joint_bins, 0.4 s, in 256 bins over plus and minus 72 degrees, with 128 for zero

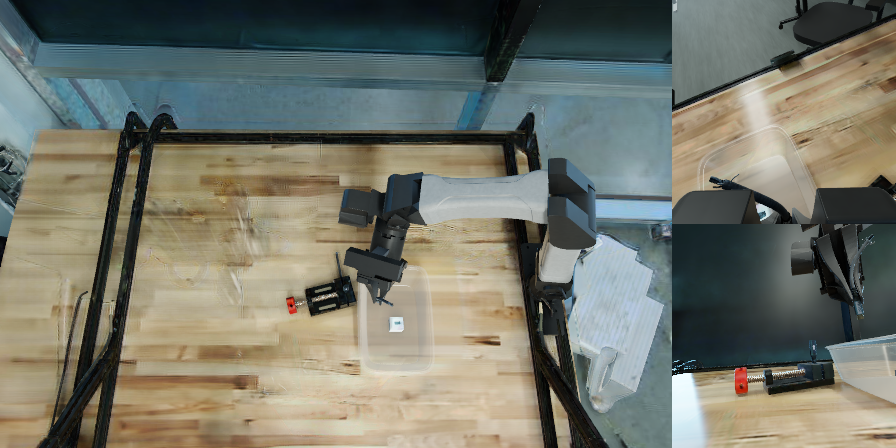R joints -9 105 83 -62 -52 -72, 358 52 127, 18 77 -61, 93 -34 -16, 8. Camera 447 294 1083, -1 -38 -93, -100 0 1

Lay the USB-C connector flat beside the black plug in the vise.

124 147 157 119 140 181 0
